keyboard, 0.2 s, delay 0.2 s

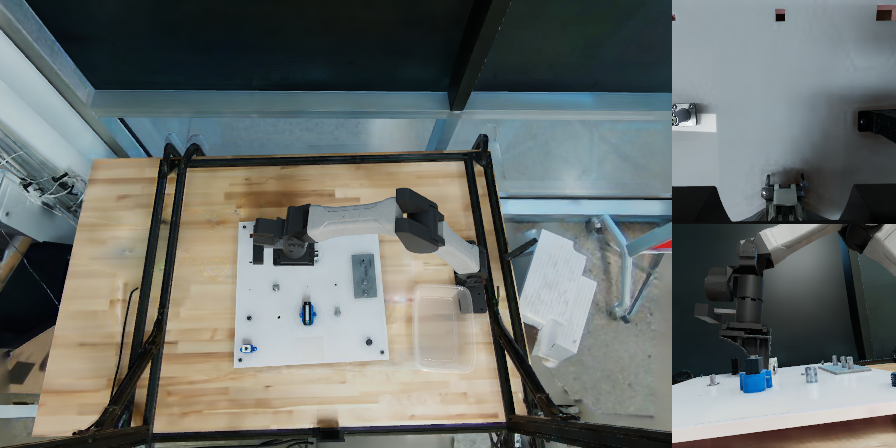R -70 1047 331, -15 99 2, -4 -3 100, 27. Camera 1094, 0 93 38, 100 0 0

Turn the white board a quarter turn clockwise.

> x27
